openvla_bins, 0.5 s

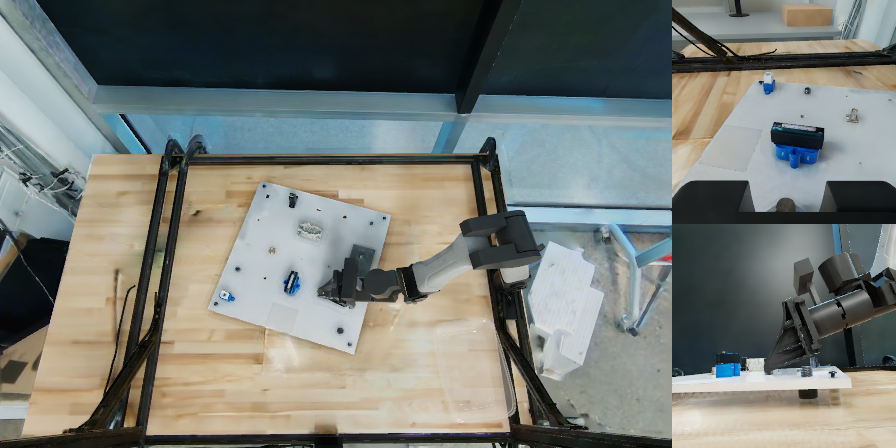R -34 175 1055, -95 3 31, 10 -92 39, 13. Camera 1081, 1 -39 -92

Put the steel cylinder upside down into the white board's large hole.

128 128 127 129 128 126 153
